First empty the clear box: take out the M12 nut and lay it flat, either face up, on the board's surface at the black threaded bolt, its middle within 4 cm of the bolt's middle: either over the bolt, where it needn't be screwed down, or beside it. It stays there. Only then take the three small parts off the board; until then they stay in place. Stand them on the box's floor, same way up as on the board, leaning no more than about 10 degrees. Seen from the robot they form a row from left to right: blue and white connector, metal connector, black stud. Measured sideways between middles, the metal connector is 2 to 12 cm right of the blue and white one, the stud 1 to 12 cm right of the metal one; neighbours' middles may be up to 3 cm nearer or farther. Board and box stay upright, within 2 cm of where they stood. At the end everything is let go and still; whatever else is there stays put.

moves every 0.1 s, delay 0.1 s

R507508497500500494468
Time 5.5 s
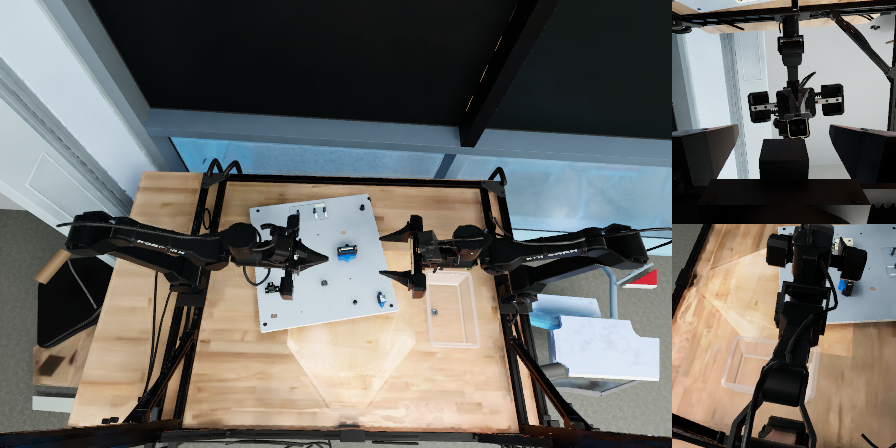C564 R535705323402516506492494400080

R515516494500500487468
R521521492500500483479
R522523492499500481500
R523524491499500481500
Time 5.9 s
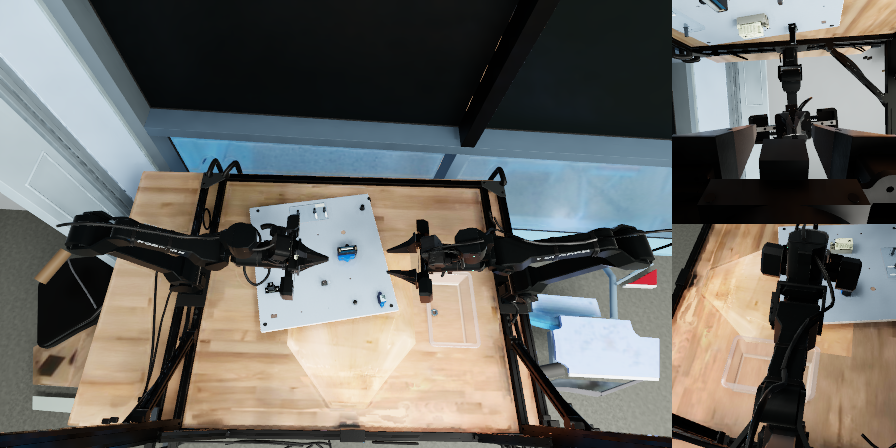C564 R541711321406533506491494401048

R523524491500501481500
R523523491500500481500
R523523492500500481500
R523523492499500481500
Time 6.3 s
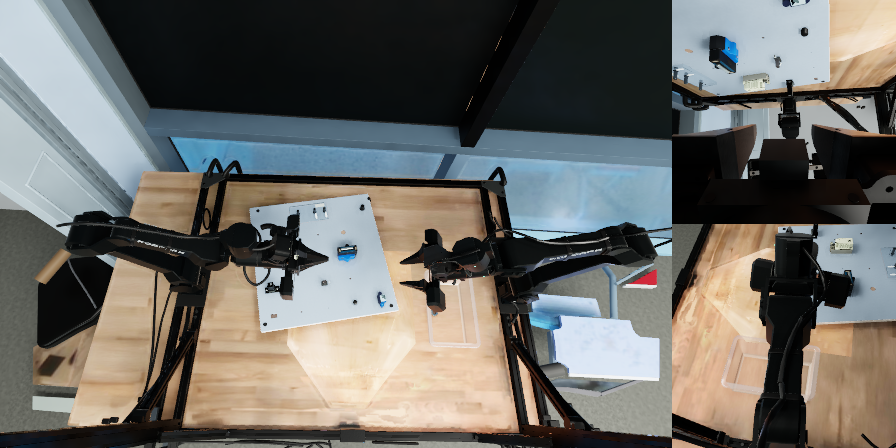C564 R550720317418557506489496401048

R523523490499500481500
R523524491500500481500
R524524491500500481500
R524523491500501481500
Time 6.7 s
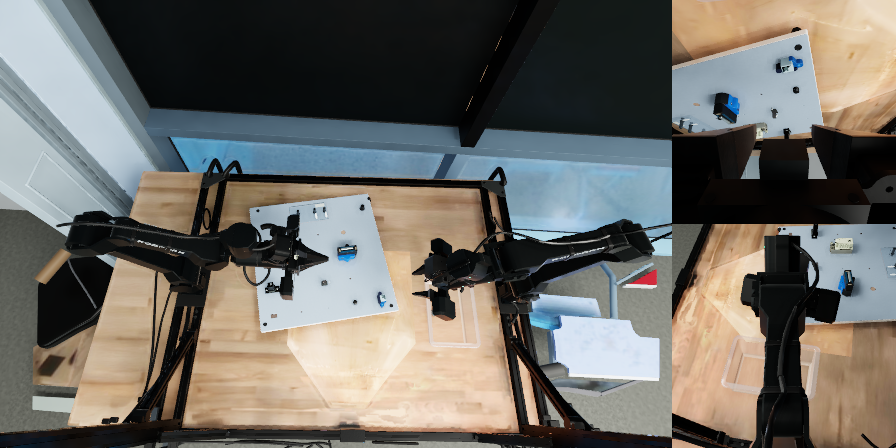C564 R560729313435576505488497401048

R524523491499501481500
R523523491500500481500
R523523492500500482500
R515514494500500489500
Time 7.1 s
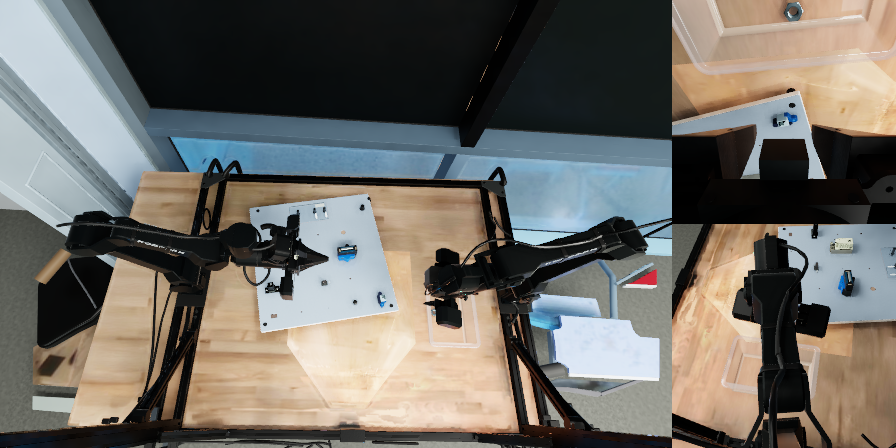C564 R569738309457590505487499401048

R513512496499500490500
R513512495499500489500
R514513495500500489500
R509509495500500493500
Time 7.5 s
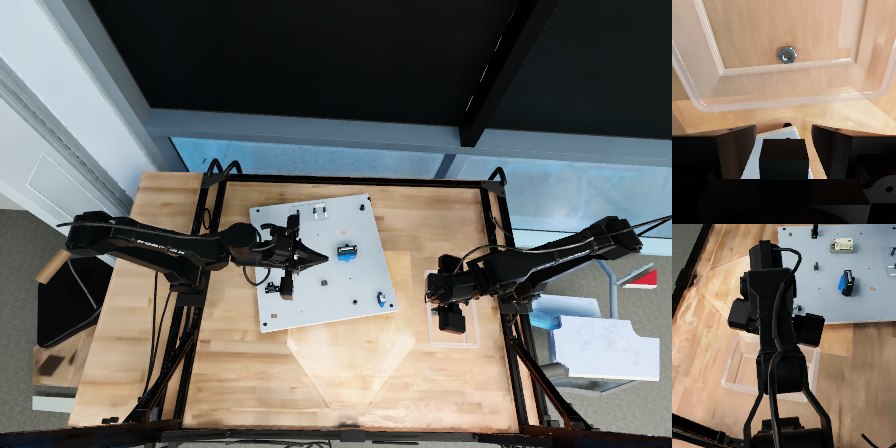C564 R575743307472596503487500401048

R507507497500500494500
R507507497500500494500
R508506497500500494500
R506505498500500496500
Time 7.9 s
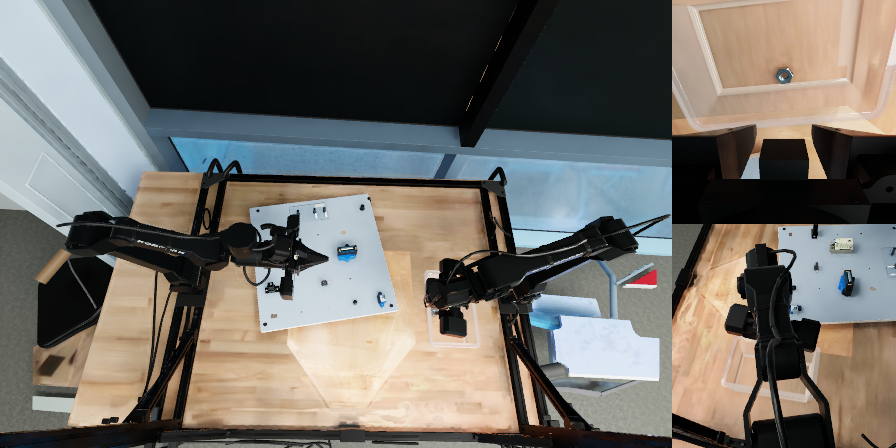C564 R578746305480598503486501401048

R505504499500500496500
R505505498500499496500
R505504498499500497500
R505504498500500497500
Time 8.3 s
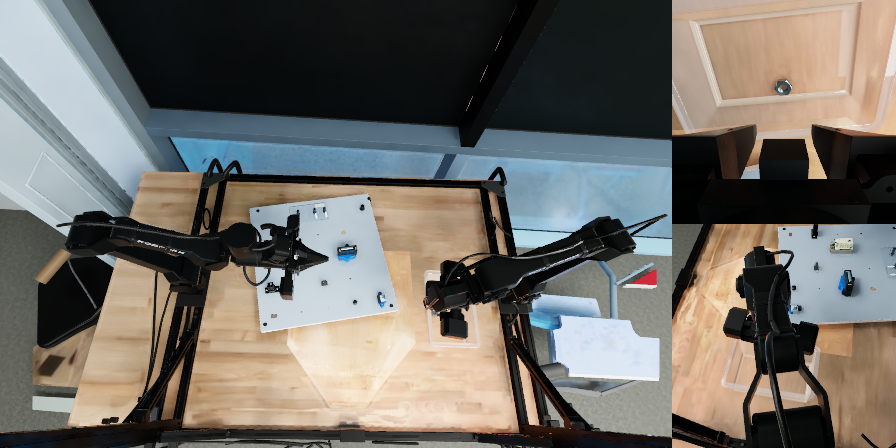C564 R580747305485599503487501401048

R503503500
hold
hold
hold
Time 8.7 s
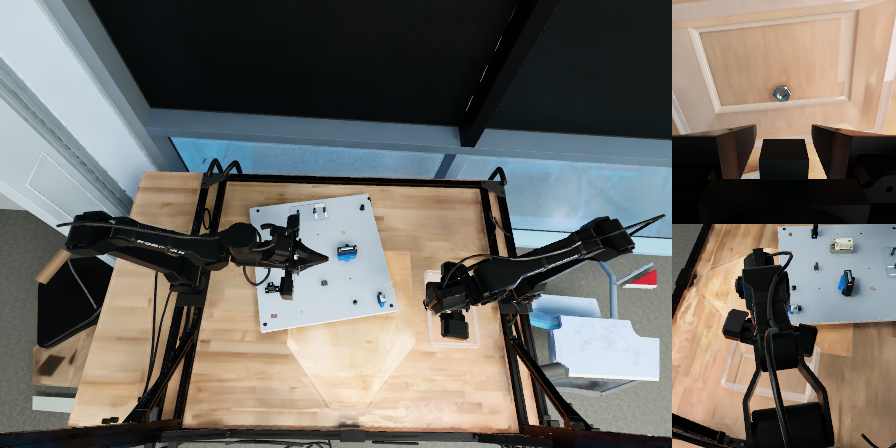C564 R581748304487599503486501401048

hold
R501511500
R500521500
R501527500
R501524500
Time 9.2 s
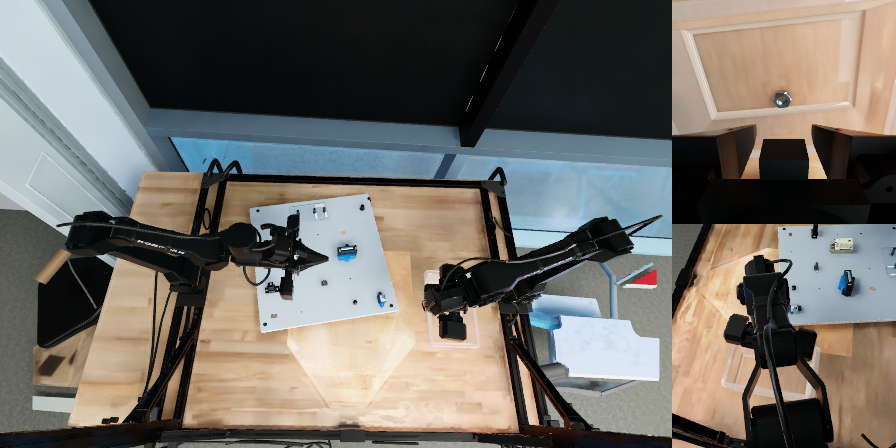C564 R581754304487599503486501401048

R501519500
R500515500
R500514500
R500512500
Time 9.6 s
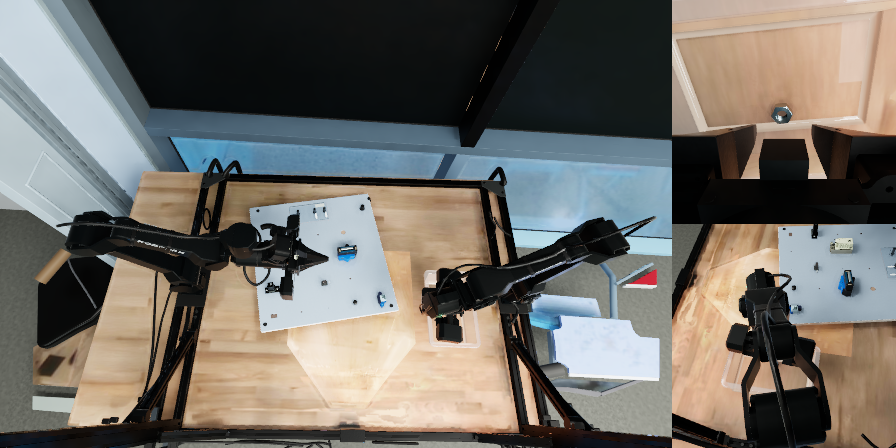C564 R581761304487599503486501401048

R501510500
R501507500499500499500
R500506501
R501507500
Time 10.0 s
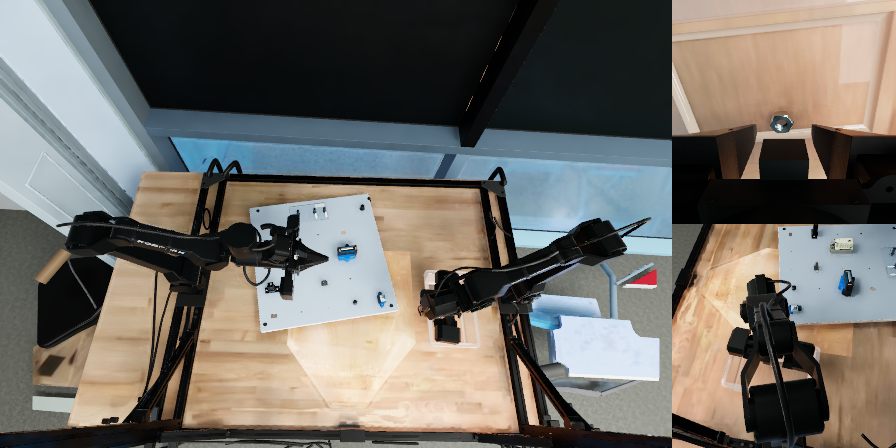C564 R581765304488599503486501401048

R501507500
R501506500
R500503500
hold
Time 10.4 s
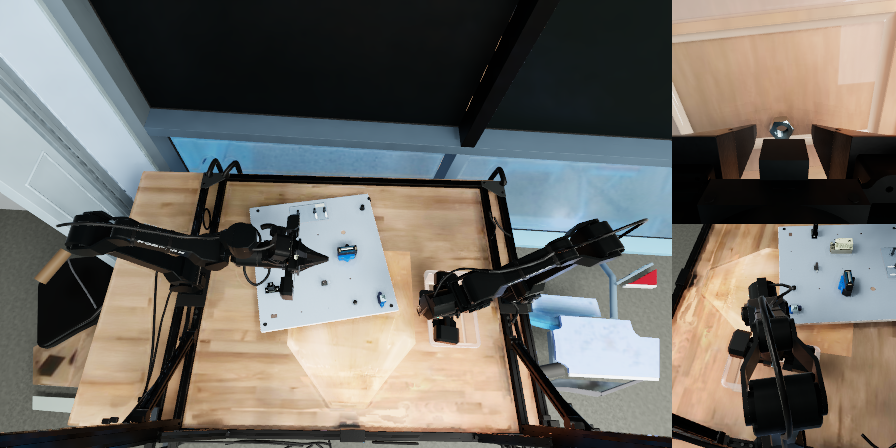C564 R581767304488599502486501401048

hold
hold
R500500500500500500460
R501501500500500500460
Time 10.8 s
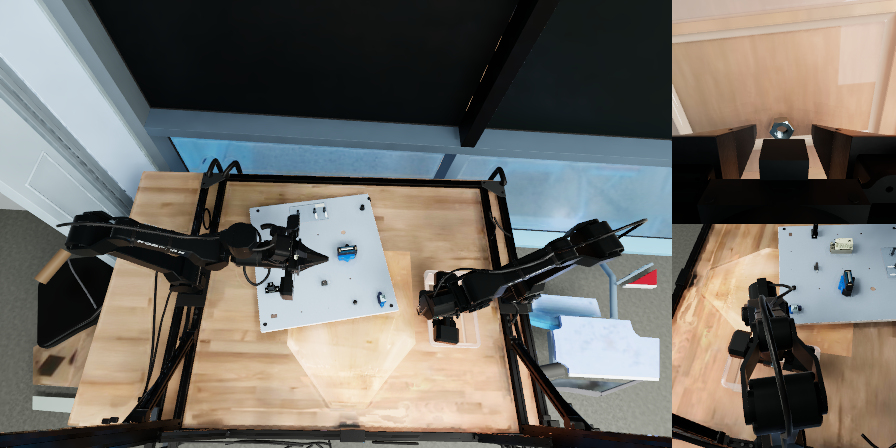C564 R581767304488599502486501401042

R501501500500500500464
R501500500500500500479
R500500500500500500479
R500501500501500500479
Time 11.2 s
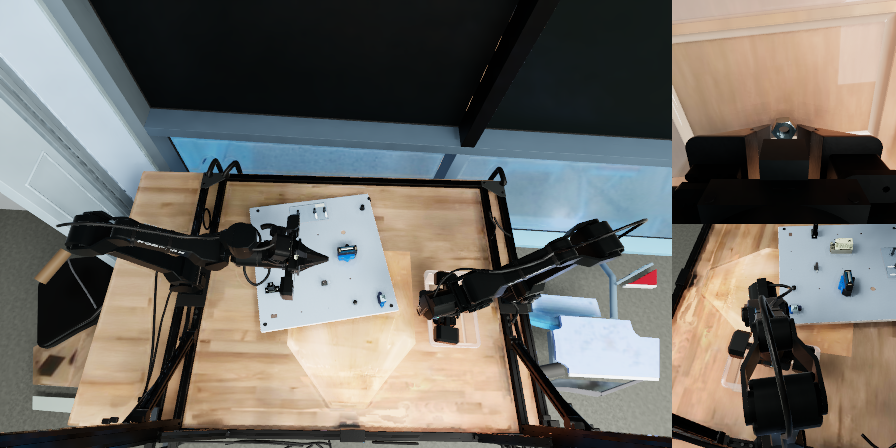C564 R582767304488599502487501401021

hold
hold
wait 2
R501485501
R501470500
